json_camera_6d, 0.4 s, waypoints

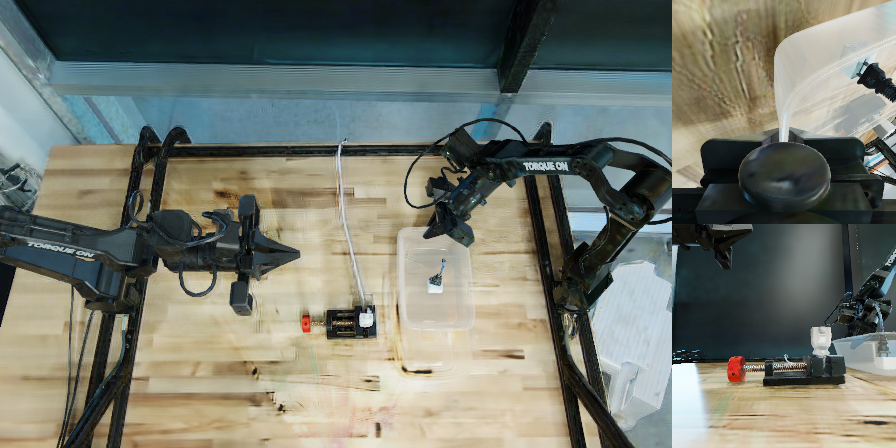R 194 20 1063, -59 65 49, -1 59 -80, 4. Camera 1031, -1 -42 -91
{"arm": {"position": [0.194, 0.020, 1.063], "rotation": [0.808, 0.480, 0.342, -0.013, 0.595, -0.804], "gripper": 0.004}}

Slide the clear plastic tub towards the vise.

{"arm": {"position": [0.194, 0.019, 1.073], "rotation": [0.809, 0.482, 0.337, -0.015, 0.590, -0.807], "gripper": 0.000}}
